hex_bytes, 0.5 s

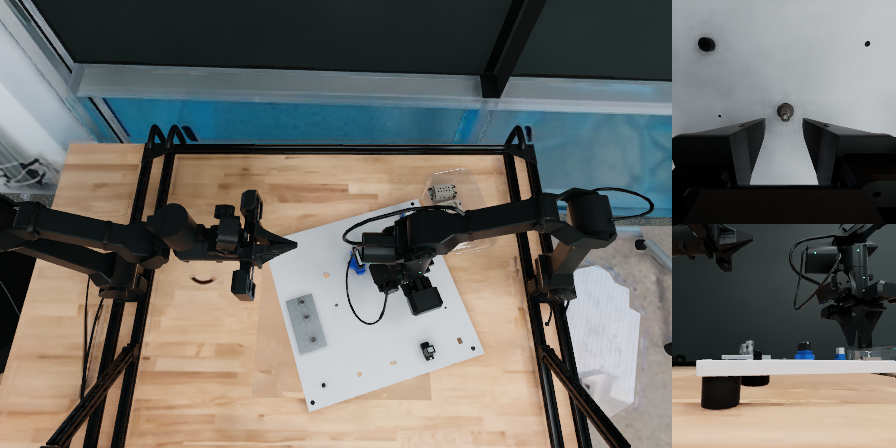R 152 959 314, 1 100 1, 31 0 -95, 33. Camera 1030, 0 91 42, 100 0 0

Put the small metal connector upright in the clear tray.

8028038FE81280080BBB5
